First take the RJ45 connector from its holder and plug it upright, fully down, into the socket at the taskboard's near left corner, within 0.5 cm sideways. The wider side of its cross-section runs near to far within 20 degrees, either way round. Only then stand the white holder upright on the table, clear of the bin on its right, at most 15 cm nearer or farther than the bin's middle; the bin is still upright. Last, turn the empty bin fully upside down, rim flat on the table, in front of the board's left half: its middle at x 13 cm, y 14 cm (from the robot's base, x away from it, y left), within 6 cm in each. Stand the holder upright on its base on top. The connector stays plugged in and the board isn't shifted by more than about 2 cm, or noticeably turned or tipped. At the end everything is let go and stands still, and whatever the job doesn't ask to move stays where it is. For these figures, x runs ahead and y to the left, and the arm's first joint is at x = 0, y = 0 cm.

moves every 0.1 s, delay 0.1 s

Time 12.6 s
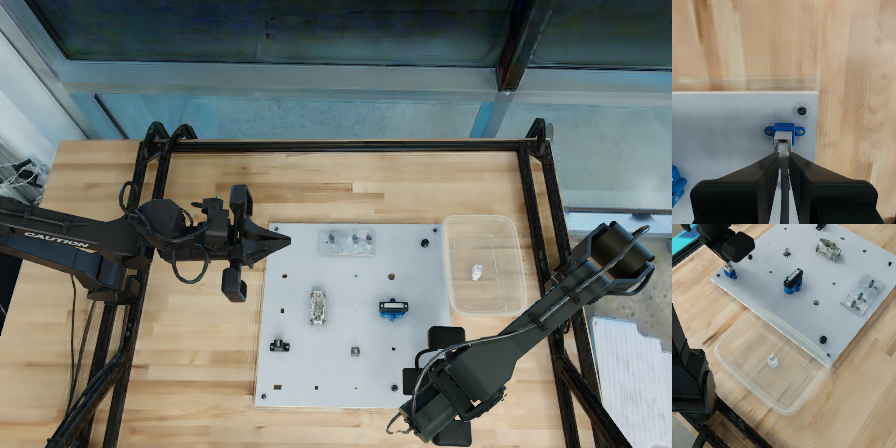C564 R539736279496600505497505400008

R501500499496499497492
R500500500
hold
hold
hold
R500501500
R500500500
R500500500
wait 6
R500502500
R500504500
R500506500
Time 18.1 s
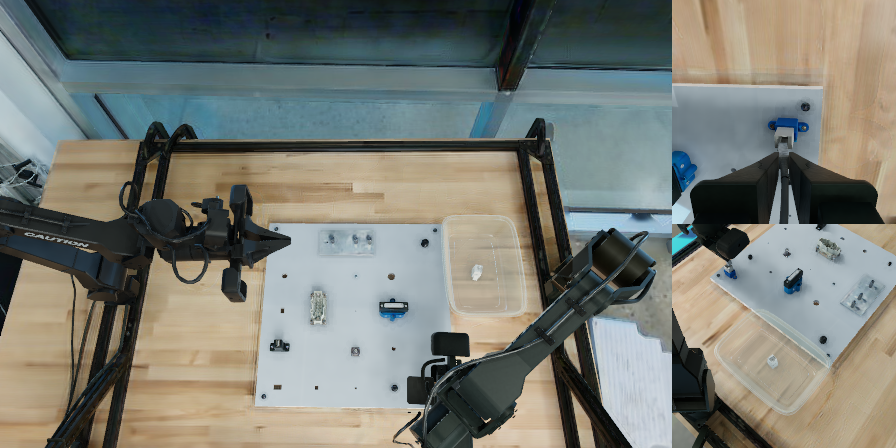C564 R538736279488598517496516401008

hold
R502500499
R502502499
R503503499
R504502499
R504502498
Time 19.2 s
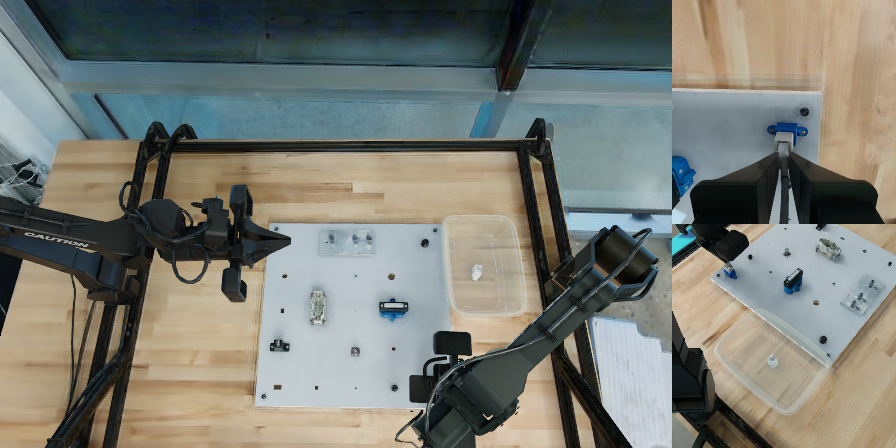C564 R539736279489598514497513401008

R500500500493499495492
R501501500494499495492
R501501499494499495492
R501501500494499495492
R500500500496500497492
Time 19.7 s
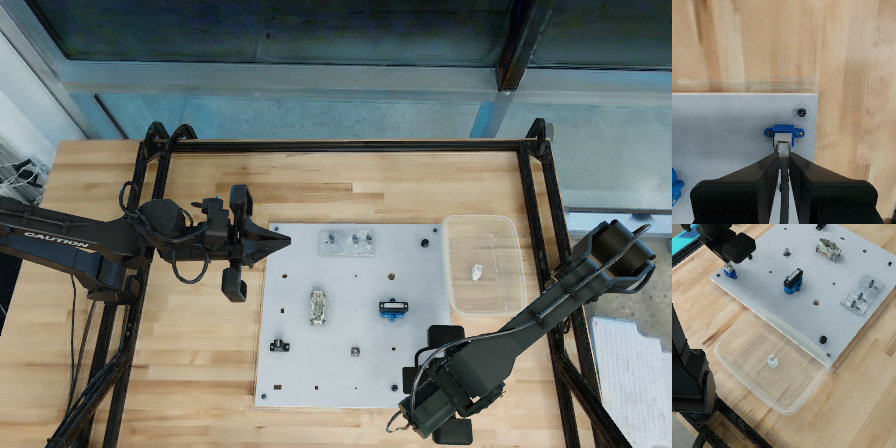C564 R539736279497600503498503400008

R500500500
hold
hold
R500500500
hold
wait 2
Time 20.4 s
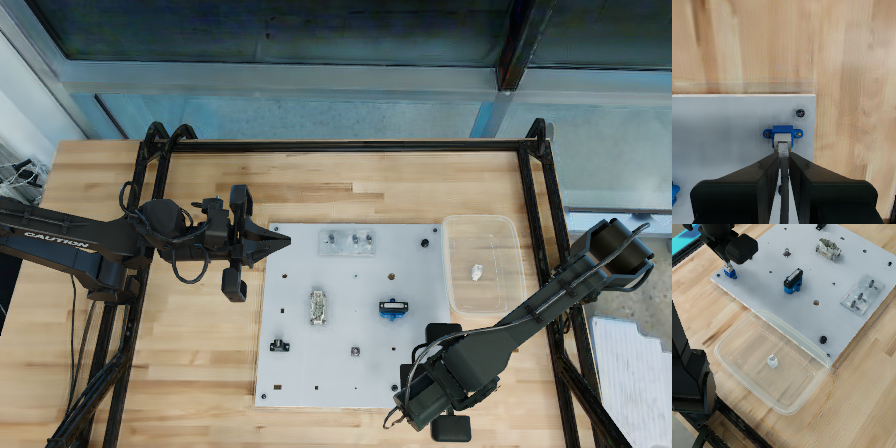C564 R539736280499600500498500400008

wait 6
R500502500
R500504500
R500504500
R500500500
hold
R500500500
R500499501
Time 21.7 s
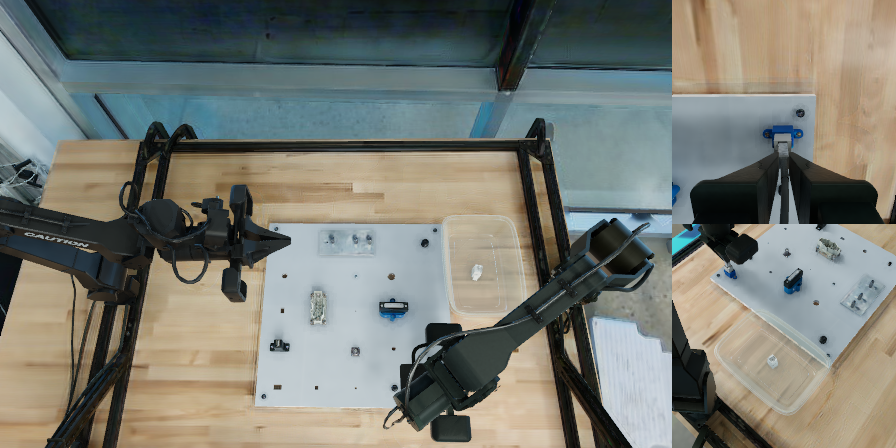C564 R539736280499600500498500400008

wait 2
R500500501
R501499501
R501499502
hold
R500501501
R500503501
R501502501
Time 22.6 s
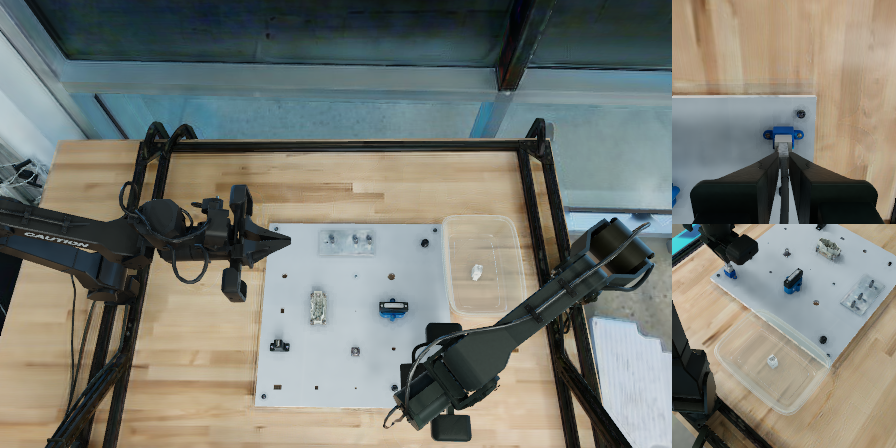C564 R539736280499600500498500400008

R500502501
R500503501
R501502501
hold
R500501501
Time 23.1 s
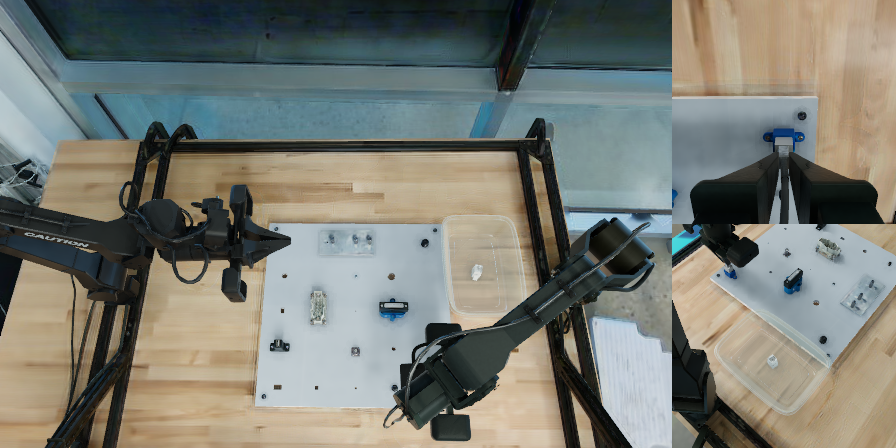C564 R539737280499600500498500400008

R500503501
R500500500
R500500500
hold
hold
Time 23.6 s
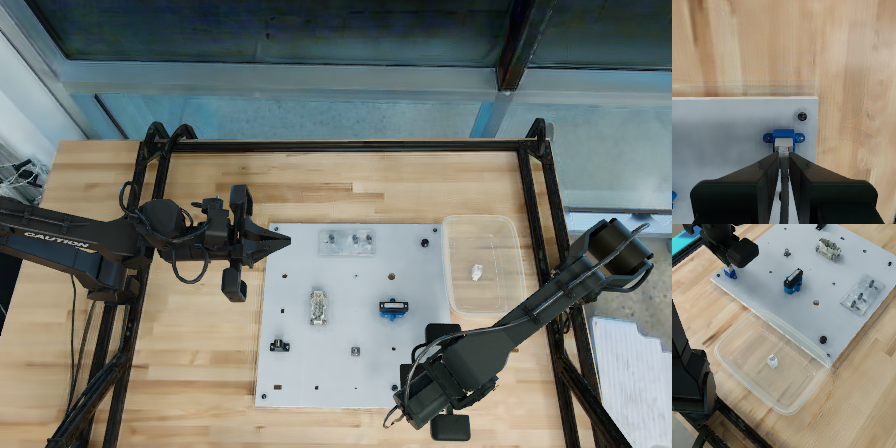C564 R539738280499600500498500400008

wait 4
R500502500
R499505500
R500504500
R501504500
R500505500
